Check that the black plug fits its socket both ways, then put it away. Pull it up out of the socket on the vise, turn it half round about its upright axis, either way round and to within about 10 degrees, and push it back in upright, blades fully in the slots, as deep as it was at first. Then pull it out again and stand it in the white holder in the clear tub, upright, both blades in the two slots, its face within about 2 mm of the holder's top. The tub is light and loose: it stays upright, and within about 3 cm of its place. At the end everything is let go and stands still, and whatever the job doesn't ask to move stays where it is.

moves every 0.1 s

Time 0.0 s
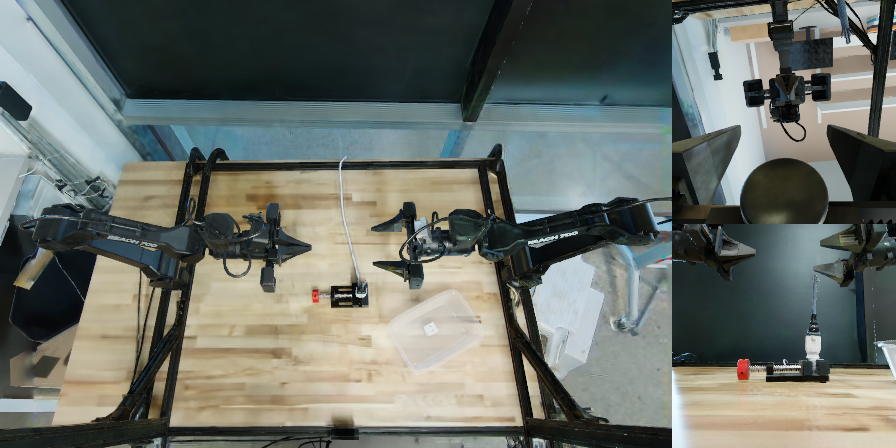C565 R515697326400507502497489401080

R500502499500500492500
R499504498501500483500
R498505496501500479492
R498506495501500479492
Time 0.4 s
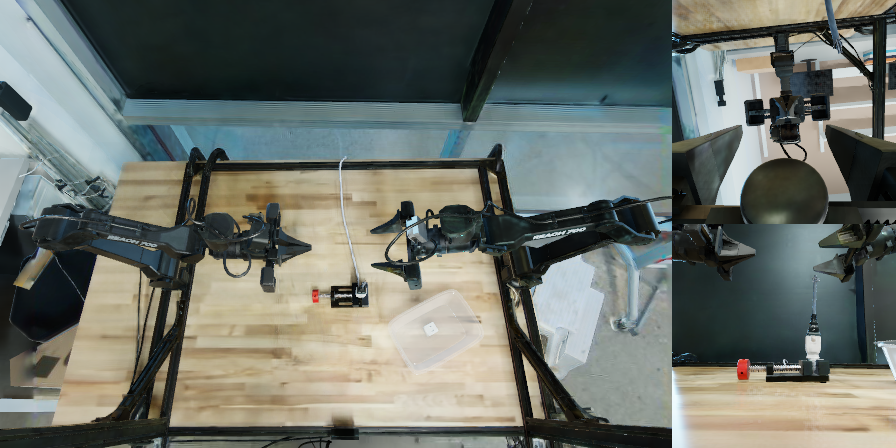C565 R515699325403525502496490401077

R497506493501500480491
R497508492501500479495
R496508491501500479494
R496509490501500479500
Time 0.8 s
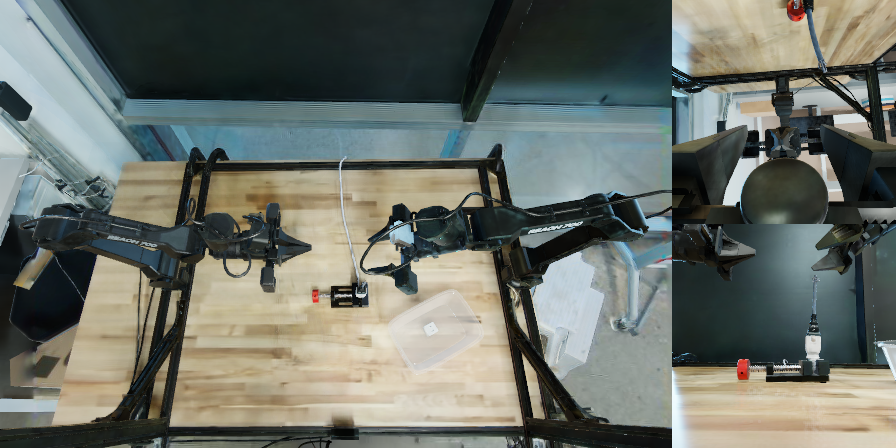C565 R514702321416554502494494400067

R495508489501500480494
R496509489501500479495
R496510489501500479493
R497510490501500479500
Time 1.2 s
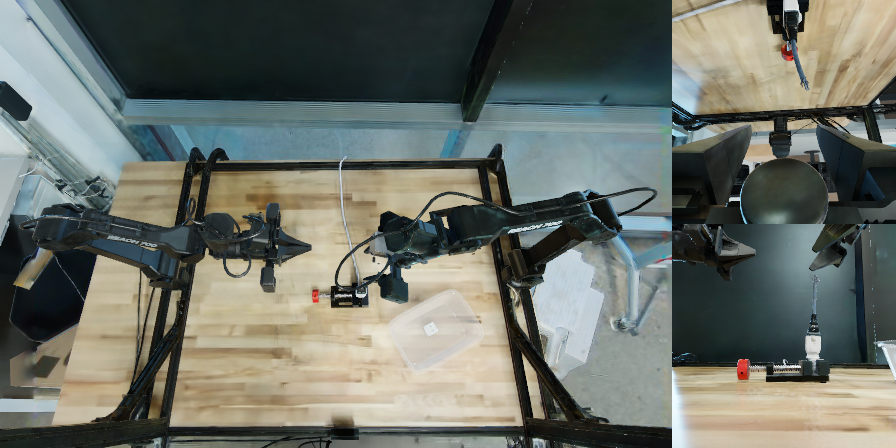C565 R513705317435576503493497400059

R497510491501500480494
R497510492501499480500
R498518494500499479494
R500526495500499479495
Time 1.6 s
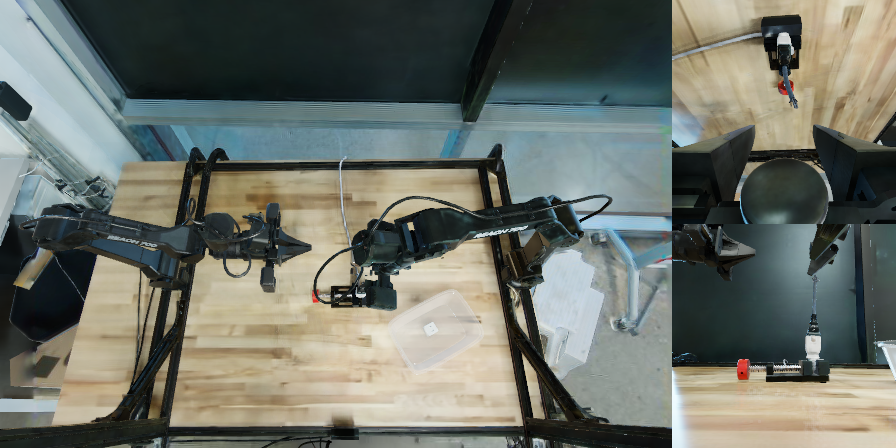C565 R512711314459591503493500400052

R501533497500500481494
R501532499501500484500
R501527500500500487500
R500515500500500492500
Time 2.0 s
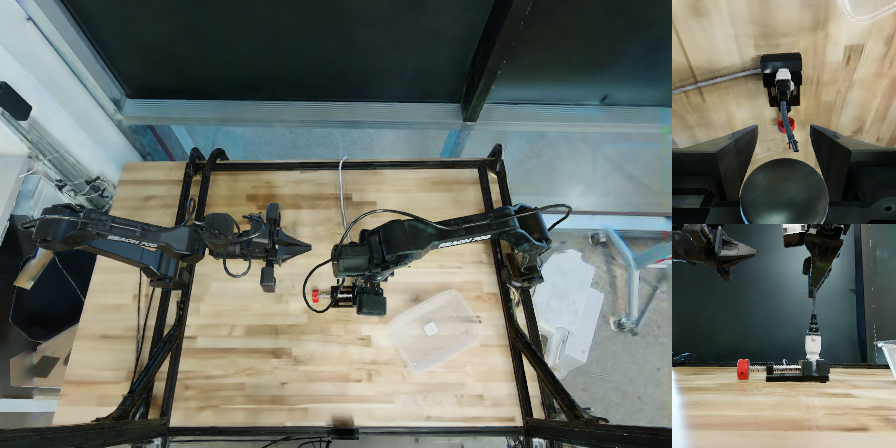C565 R513722313477597503493502400048

R500512500500500494495
R500512500500500494495
R501514501500499493500
R501512500500500495500
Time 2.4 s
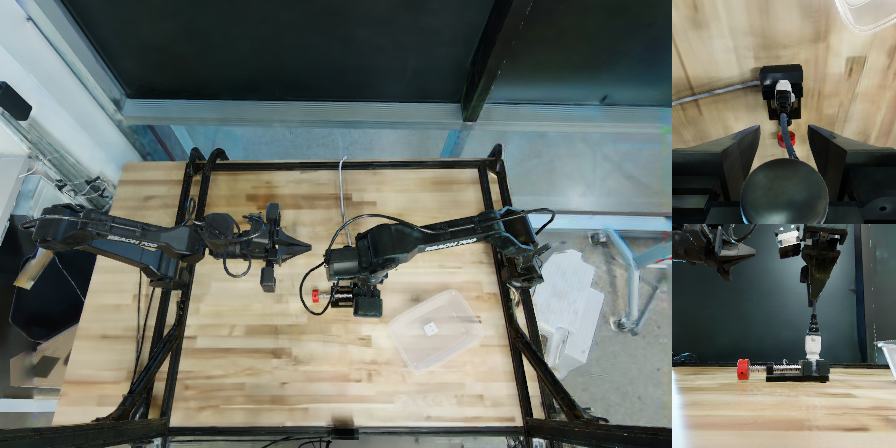C565 R513726313486599503493502400044

R500509500500500496500
R501507500500500496500
R500506501500500497500
R500507500500500497500
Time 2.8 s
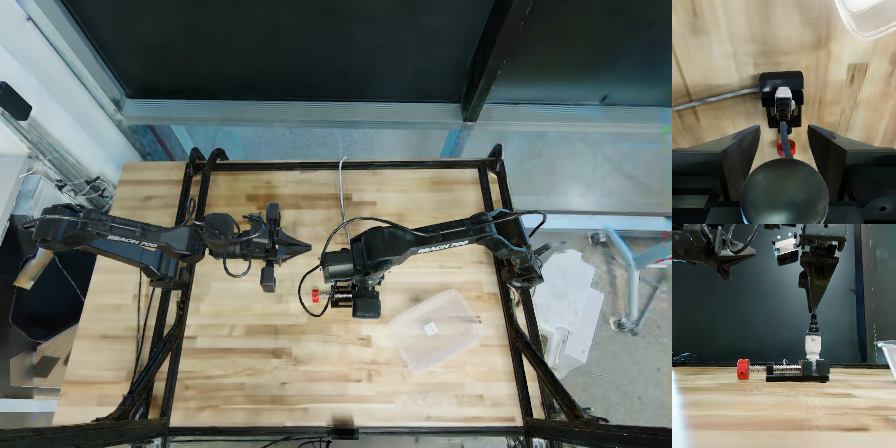C565 R514729313491600503494502400044

R500507500500500497500
R501506500
R500503501
hold
